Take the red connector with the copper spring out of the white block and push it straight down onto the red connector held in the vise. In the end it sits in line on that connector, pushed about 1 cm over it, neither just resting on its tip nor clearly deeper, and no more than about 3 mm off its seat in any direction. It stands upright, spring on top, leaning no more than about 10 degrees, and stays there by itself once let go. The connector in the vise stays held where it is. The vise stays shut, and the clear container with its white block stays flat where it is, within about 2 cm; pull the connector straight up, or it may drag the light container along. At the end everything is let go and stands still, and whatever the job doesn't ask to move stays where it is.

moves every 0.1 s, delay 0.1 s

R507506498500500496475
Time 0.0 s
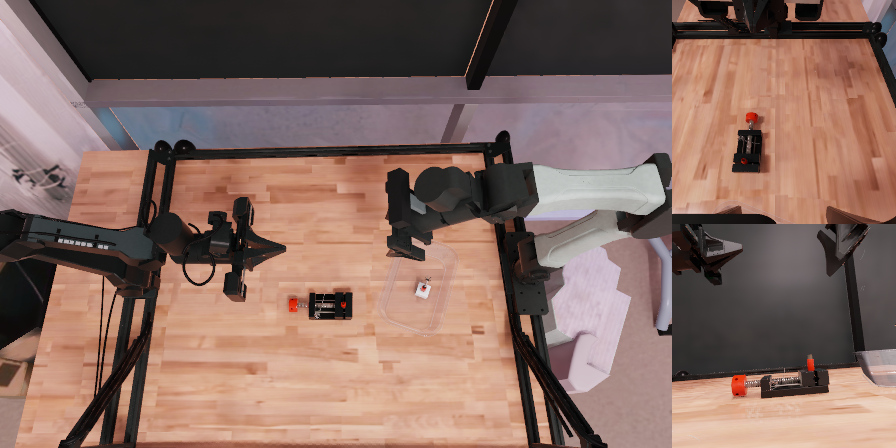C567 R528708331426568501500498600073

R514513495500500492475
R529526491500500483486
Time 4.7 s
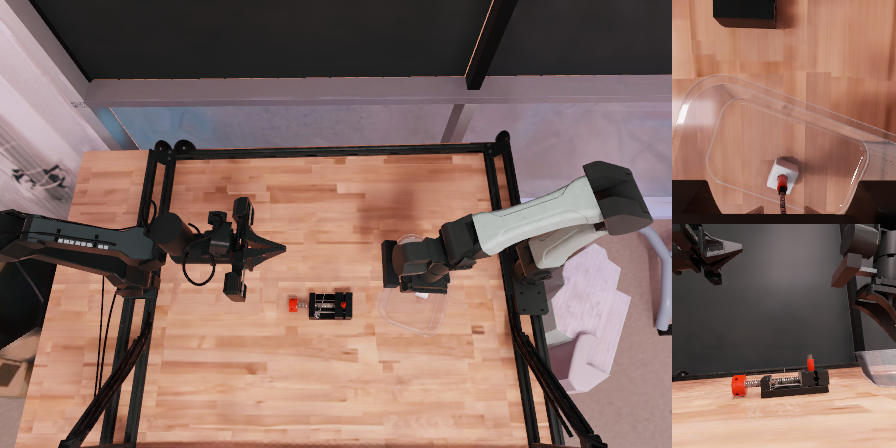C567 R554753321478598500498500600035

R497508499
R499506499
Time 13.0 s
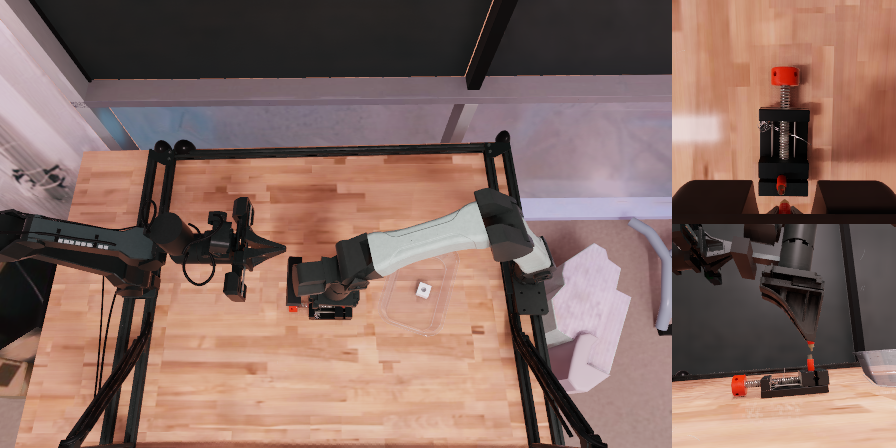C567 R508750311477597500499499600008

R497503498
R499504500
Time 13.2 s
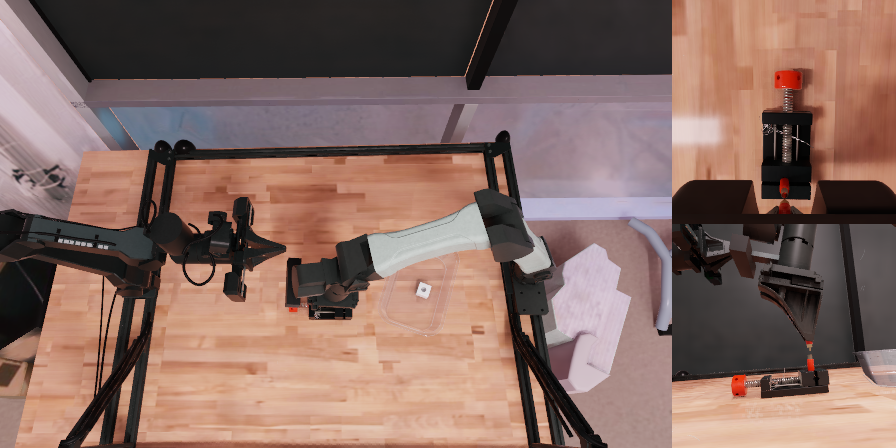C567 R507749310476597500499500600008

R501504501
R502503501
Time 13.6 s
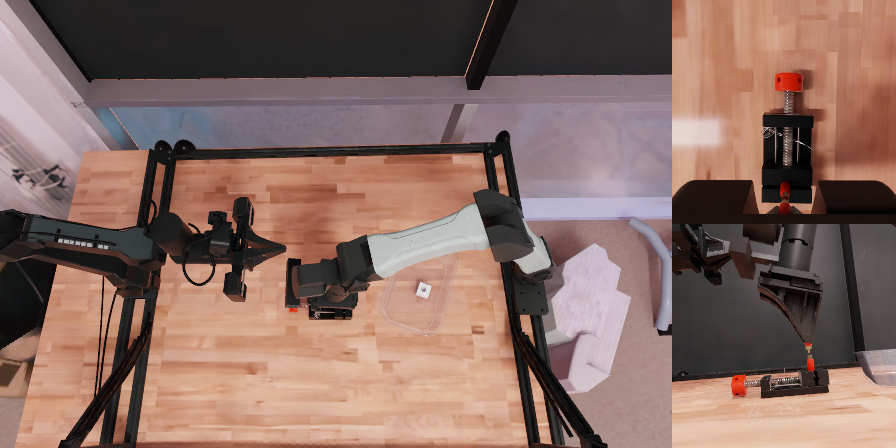C567 R507750310475597500499500600008

hold
R501503501500500499492
R501506501501500498492
R502508501
R502510501501500497492
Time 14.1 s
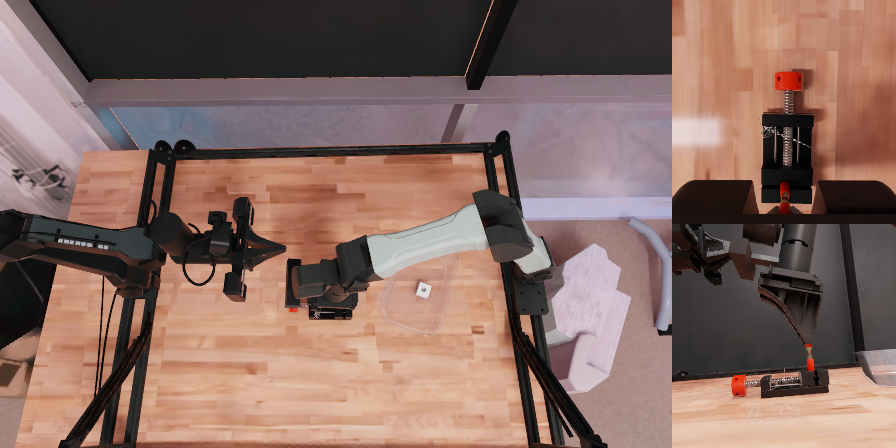C567 R507751310476597500499500600008

R501509500
R501509500500500499492
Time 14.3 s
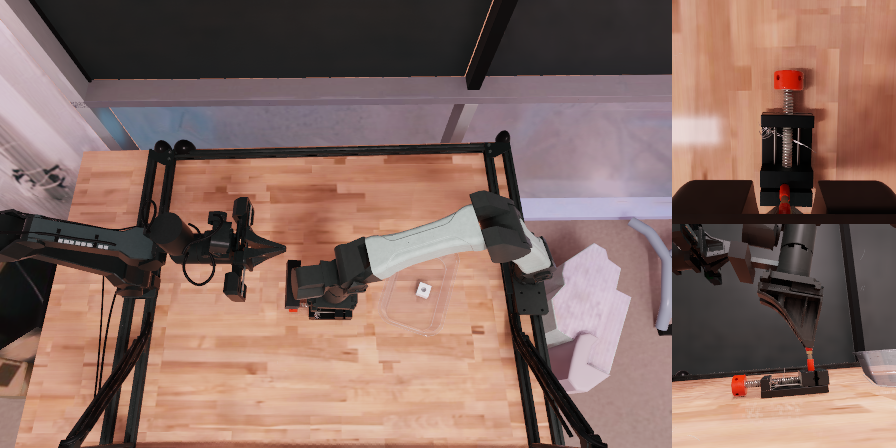C567 R507752310477597500499499600008

R501509500
R501510500500500501492
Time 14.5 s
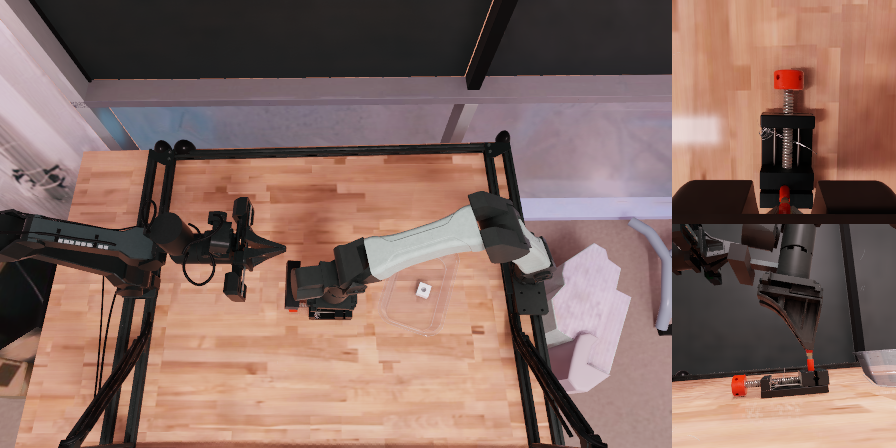C567 R507753310477597500499499600008

R501508500
R501505500
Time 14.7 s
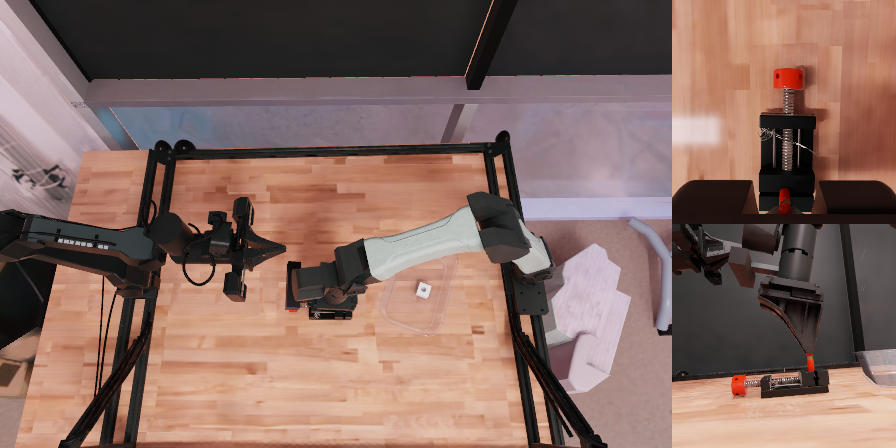C567 R507754310477597500499500600009

R500500500
hold
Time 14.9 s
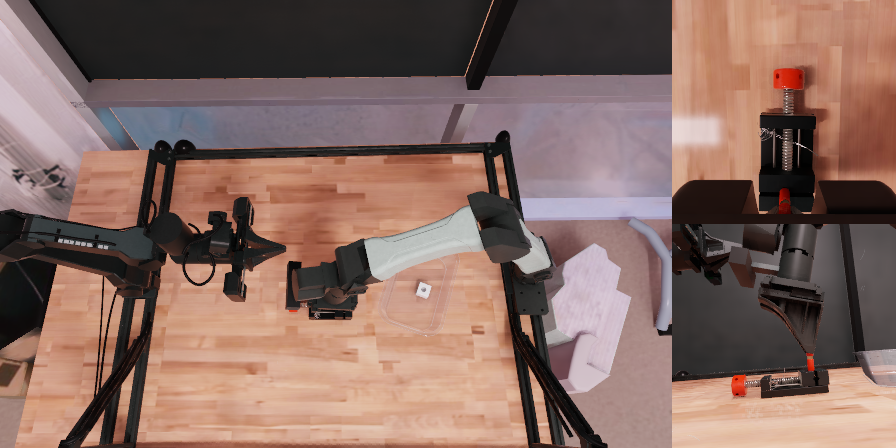C567 R507754310476597500499500600009

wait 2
R500500500500500500514
R500500500500500500514
R500500500500500500514
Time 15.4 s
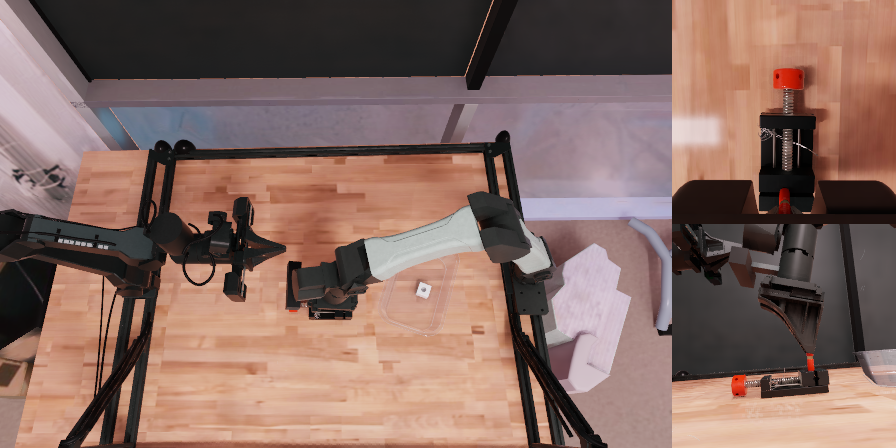C567 R507754310476597500499499600016

hold
hold
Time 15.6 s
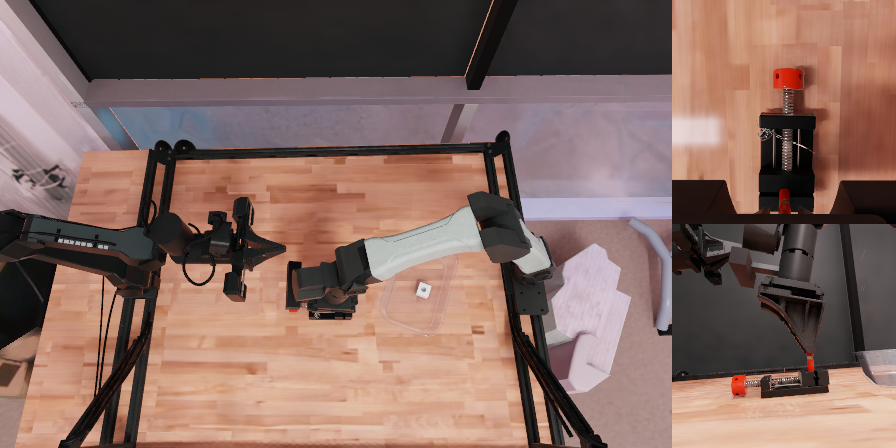C567 R507754310476597500499499600023

hold
hold
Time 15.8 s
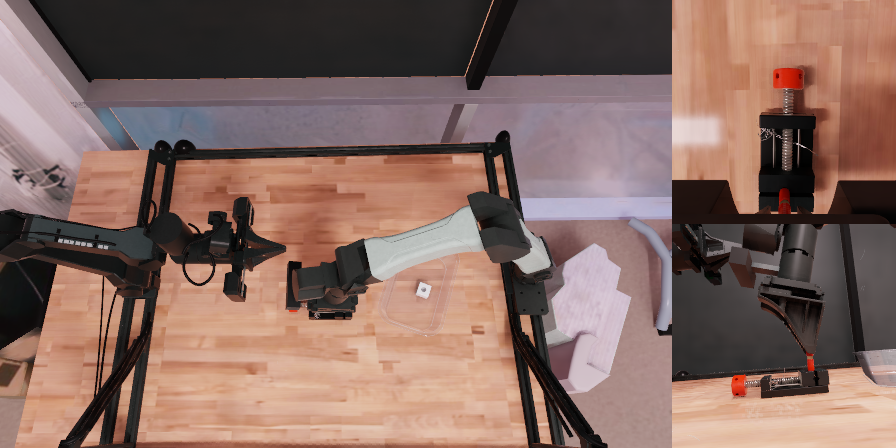C567 R507754310477597500499499600023

hold
R503490500500500503519
R506480500500500506519
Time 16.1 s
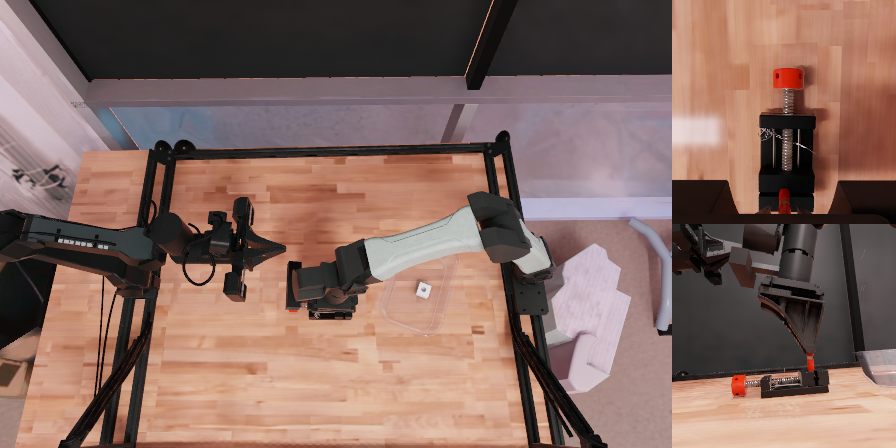C567 R507755310477597500499499600027

R517465500499500511510
R523444500499500518500
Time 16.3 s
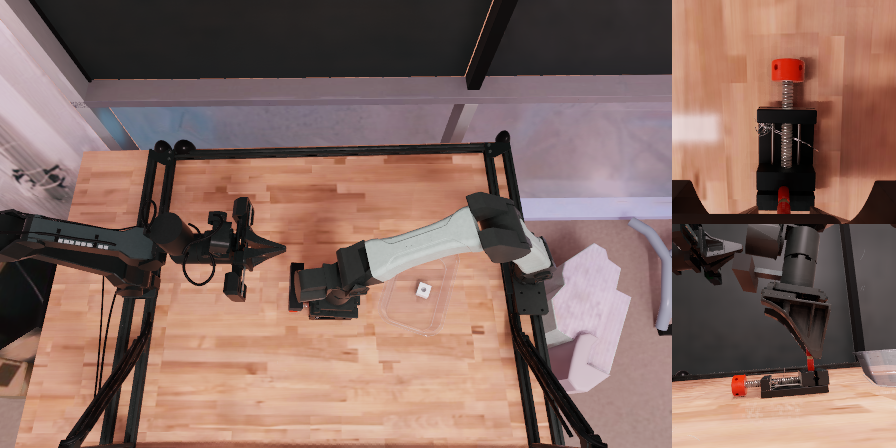C567 R510757311479598501499499600043

R522435499498500522500
R516437499498500524500
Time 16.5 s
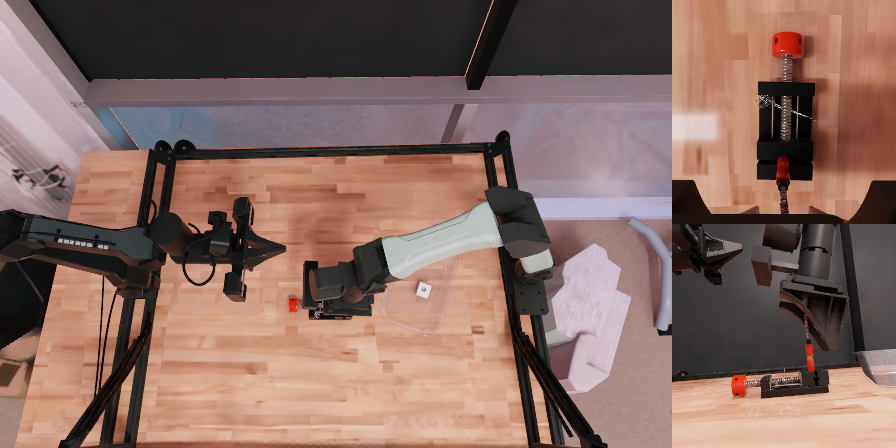C567 R517751311475597500498499600042

R509454500499501520500
R509471502500501514500
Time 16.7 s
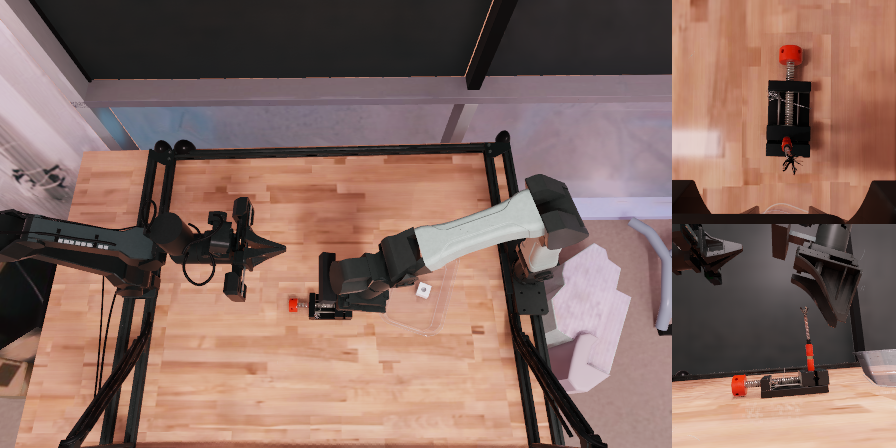C567 R520742310464593499498501600042

R503483502501501508500
R500487502500501506500
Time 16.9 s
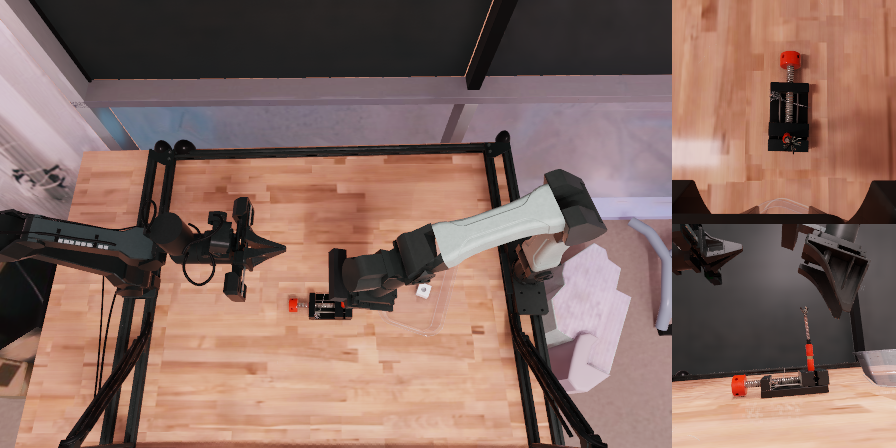C567 R522740310460591499498500600042

R497485501500501506500
R497485502500501506500
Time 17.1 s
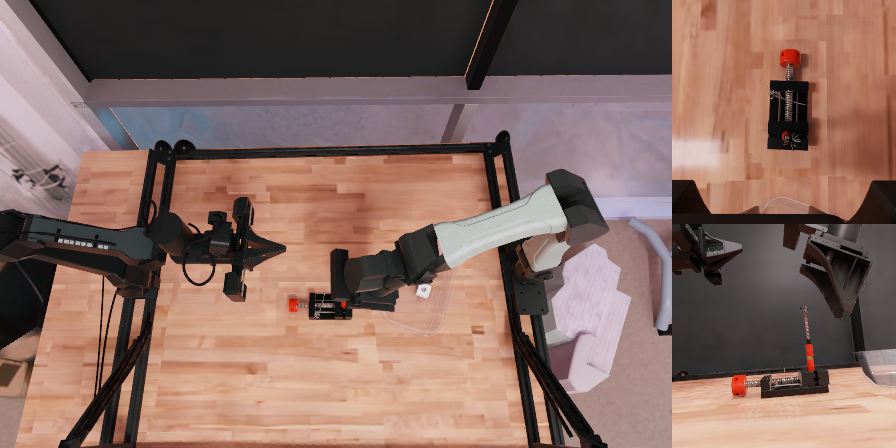C567 R522740310459591499498500600042

R498485502500501505500
R499486502500501505500
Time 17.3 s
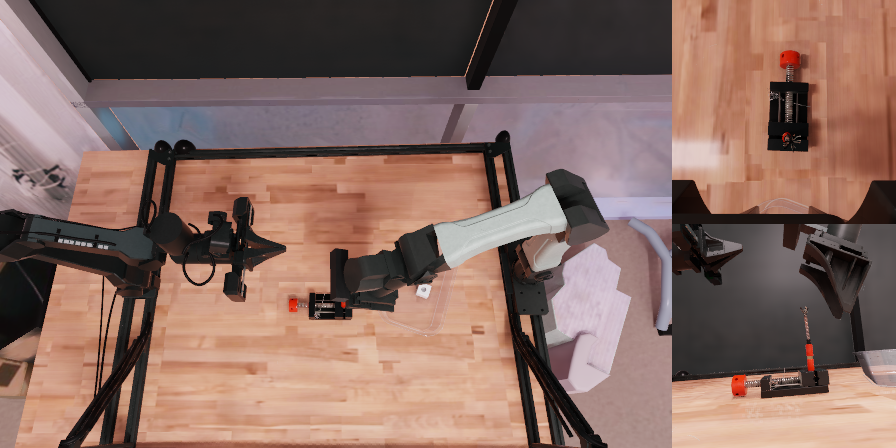C567 R522740310459591499498500600042

R499487501500501504500
R499490501500501503500
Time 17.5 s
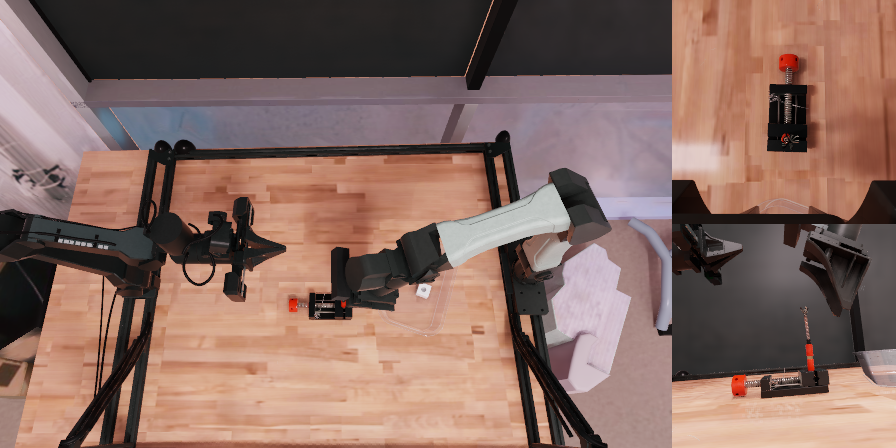C567 R522738310457590499498500600042

R499496500
hold
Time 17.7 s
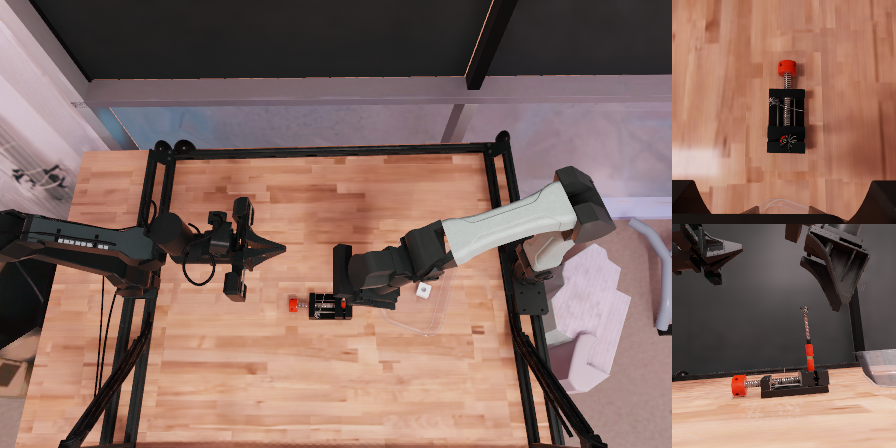C567 R522736311455589499499500600042

hold
hold
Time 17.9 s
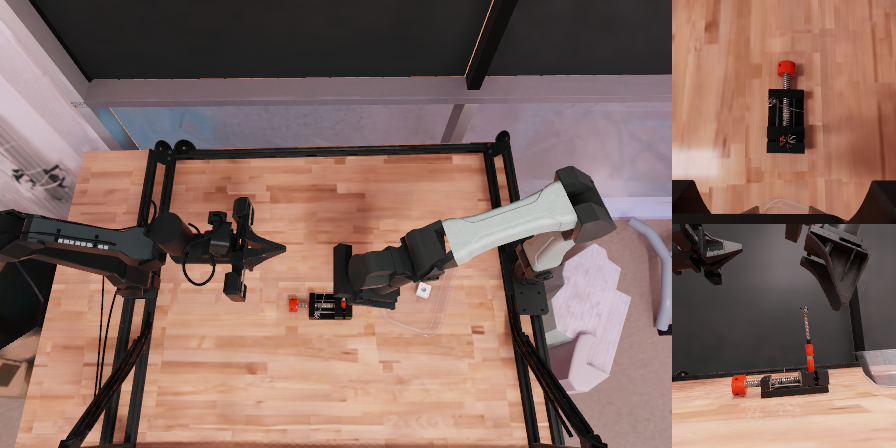C567 R522736311455589500499500600042

hold
hold
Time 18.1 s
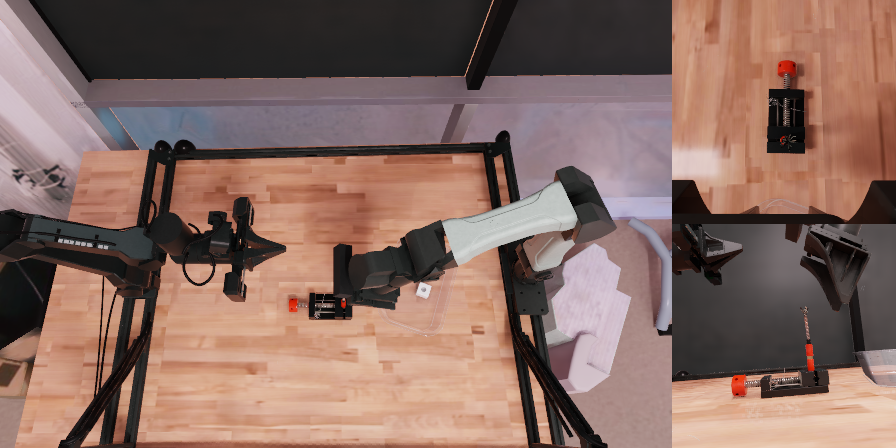C567 R522736311455589500499500600042

hold
hold
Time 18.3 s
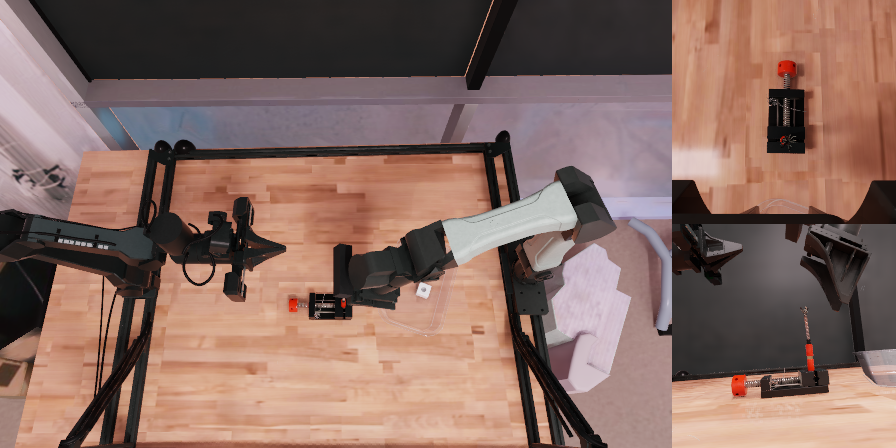C567 R522736311455589500499500600042

hold
hold
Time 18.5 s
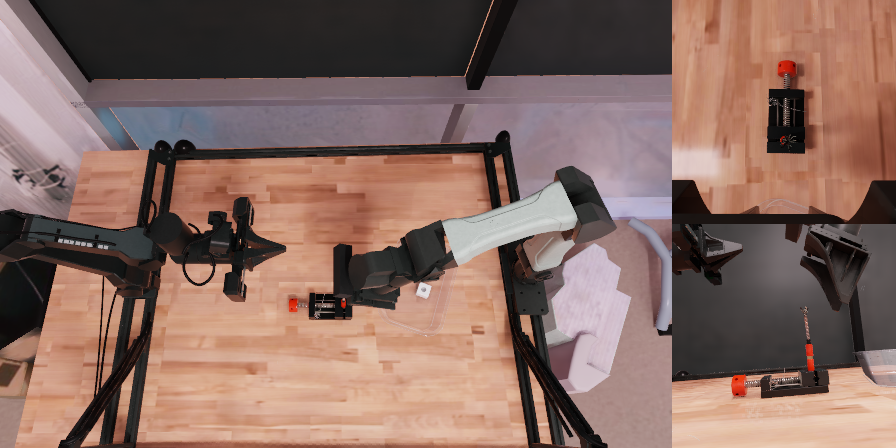C567 R522736311455589500499500600042

hold
hold
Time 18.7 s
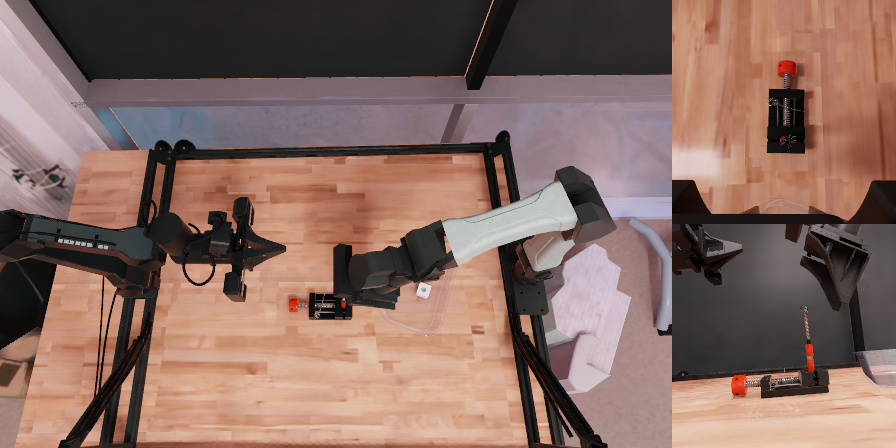C567 R522736311455589500499500600042

hold
hold
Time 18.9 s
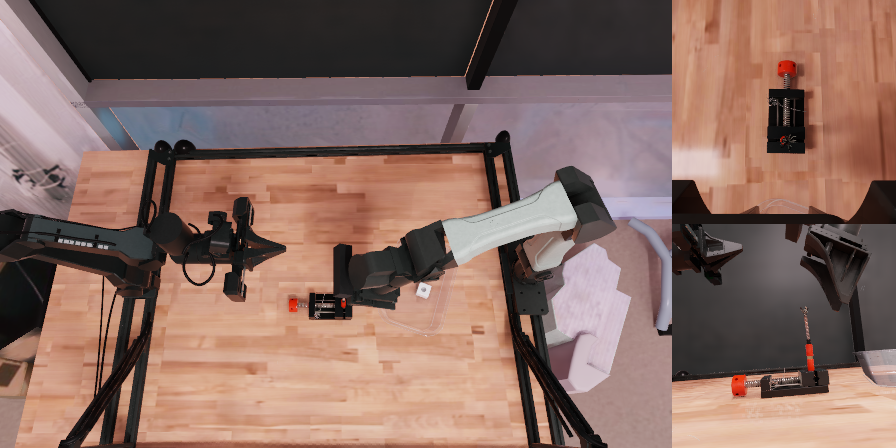C567 R522736311455589500499500600042

done
